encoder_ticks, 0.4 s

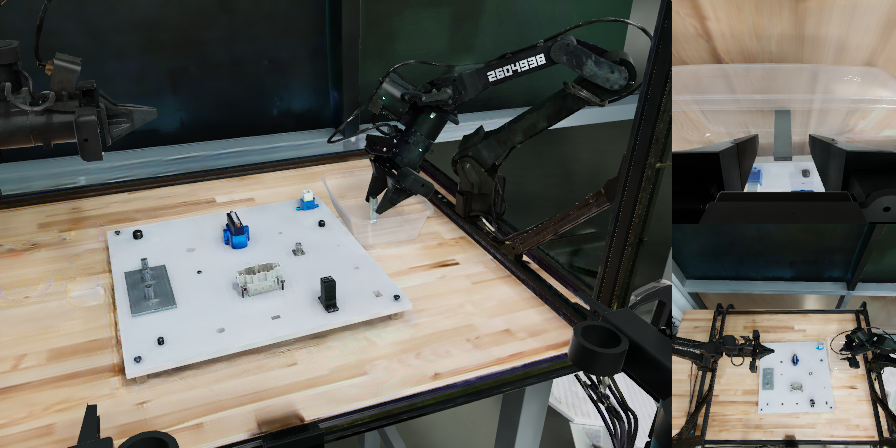R joints -38 39 15 -38 -20 -32, 171 -60 42, 56 0 -83, 2 100 1, 46. Camera 573 850 522, -30 -83 -47, -94 34 0
1615,2492,2223,1618,1820,1689,46

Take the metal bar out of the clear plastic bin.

1615,2492,2223,1618,1820,1689,3
